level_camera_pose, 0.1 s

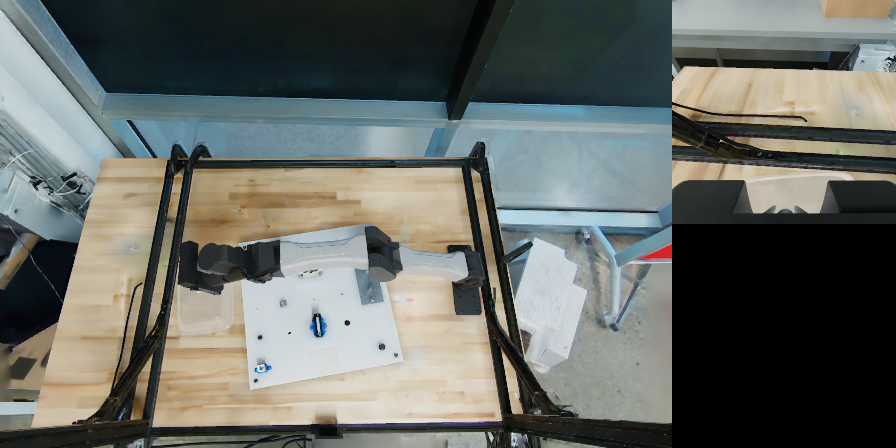R -329 956 258, -88 47 -7, -8 0 100, 14. Camera 1067, 2 91 41, 100 -2 0
R418739314412547493492500600014

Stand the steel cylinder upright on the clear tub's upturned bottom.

R418742314412548493492500600000
